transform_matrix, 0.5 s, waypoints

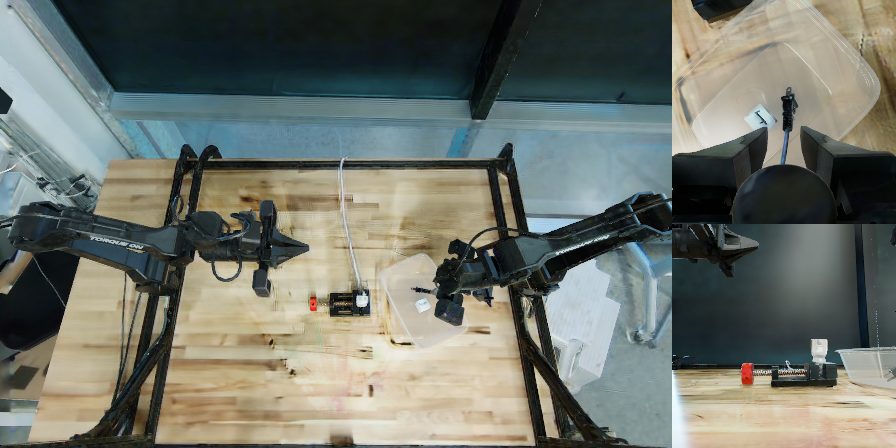R 245 26 88, 40 -9 -91, -30 -95 -4, 27. Camera 469 304 1018, 1 -43 -90, -100 -1 -1
matrix: 0.863 -0.305 0.404 0.245 -0.294 -0.952 -0.091 0.026 0.412 -0.040 -0.910 0.088; gripper: 0.027

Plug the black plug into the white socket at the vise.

matrix: 0.967 -0.235 0.101 0.261 -0.209 -0.953 -0.220 0.023 0.148 0.191 -0.970 0.056; gripper: 0.028
